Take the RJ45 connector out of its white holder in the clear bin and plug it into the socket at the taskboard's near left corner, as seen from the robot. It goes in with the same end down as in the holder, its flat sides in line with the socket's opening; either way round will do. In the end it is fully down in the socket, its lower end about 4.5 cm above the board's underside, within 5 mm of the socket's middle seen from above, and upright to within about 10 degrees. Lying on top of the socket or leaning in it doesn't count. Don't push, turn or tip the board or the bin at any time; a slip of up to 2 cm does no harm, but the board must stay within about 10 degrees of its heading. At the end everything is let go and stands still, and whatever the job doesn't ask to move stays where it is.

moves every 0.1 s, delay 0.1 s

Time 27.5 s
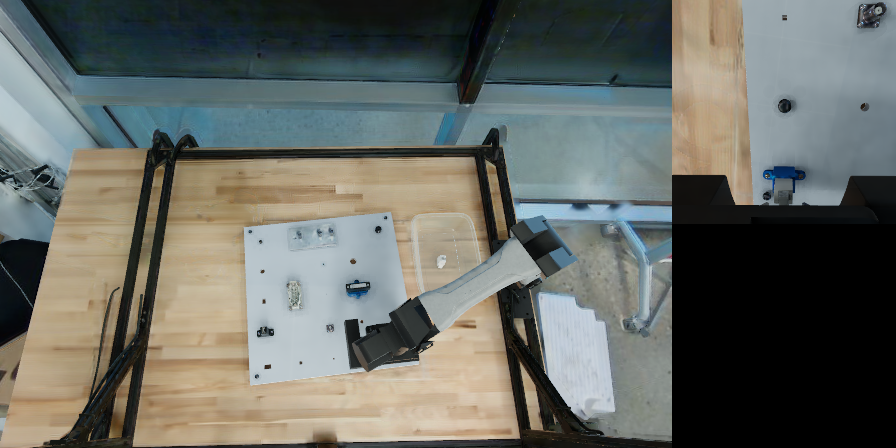C567 R540749283492600497489502599033

R509447503501501514522
R510447505501501513510
R506464505501502509507
R502479504502502505500
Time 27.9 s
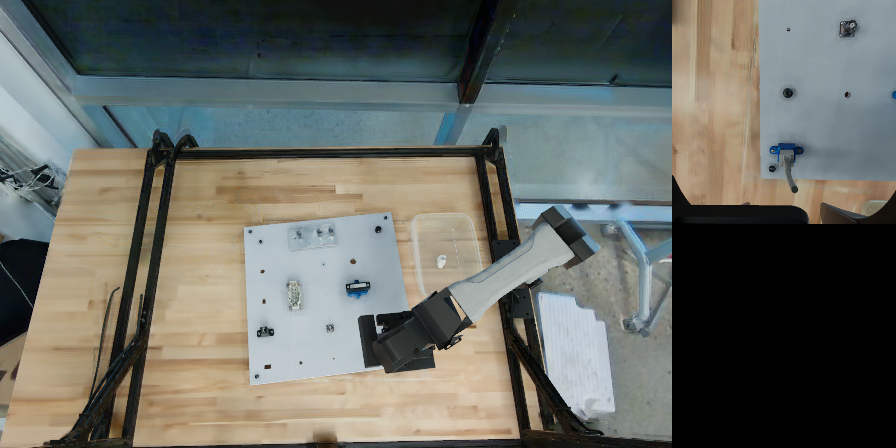C567 R543737283482598497488501599061

R499487502501502504500
R497488501500501504500
R496488500500501505500
R496488499500501505500
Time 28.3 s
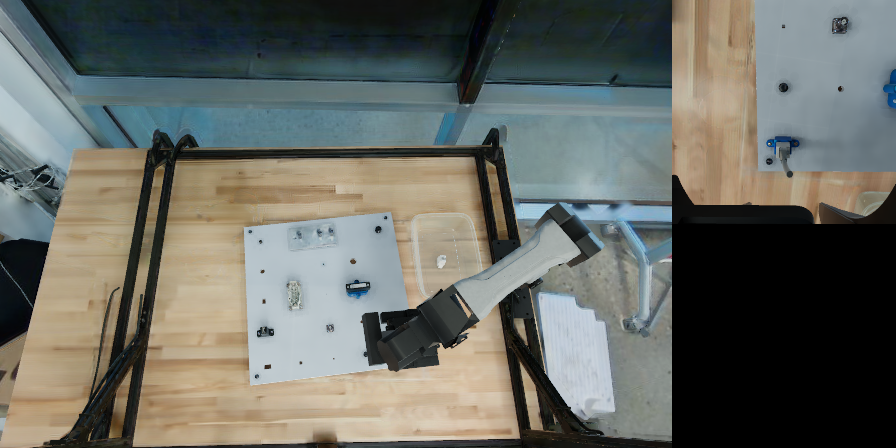C567 R544736284482598498489500599059

R496488499499501505500
R497489498499500504500
R498492499
R499497499
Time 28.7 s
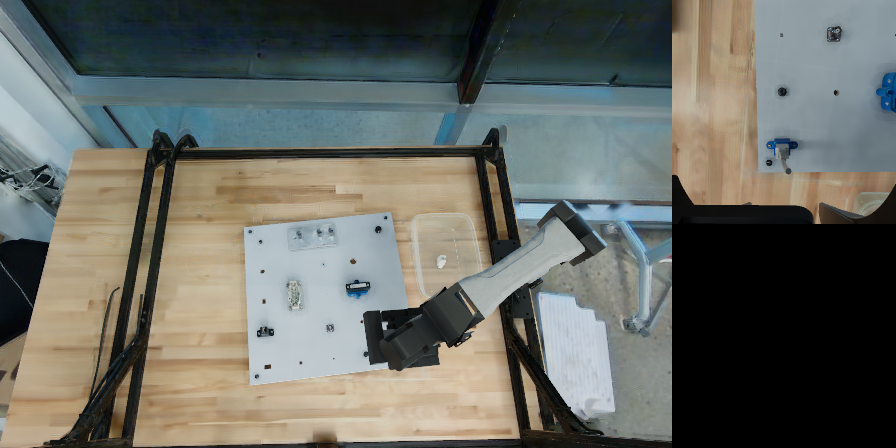C567 R543734284478598498489499599059

hold
R501502500
R501502501
R501502501
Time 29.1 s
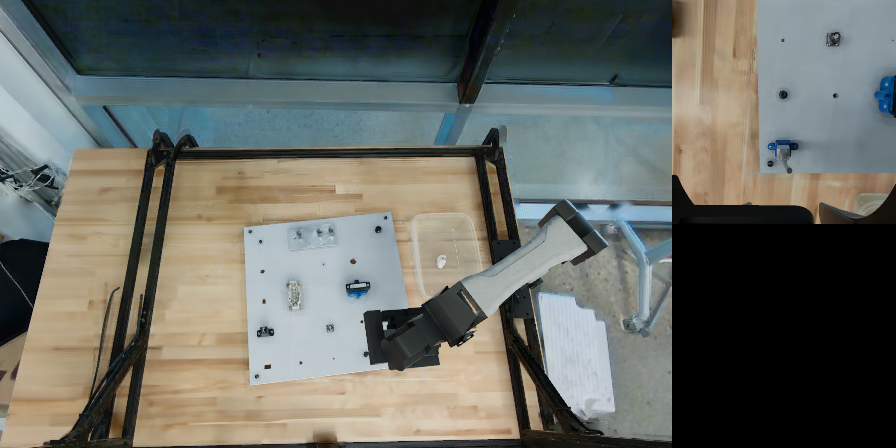C567 R542733283477597498489499599059

R501502500
R501502501
R501502501
R501502500
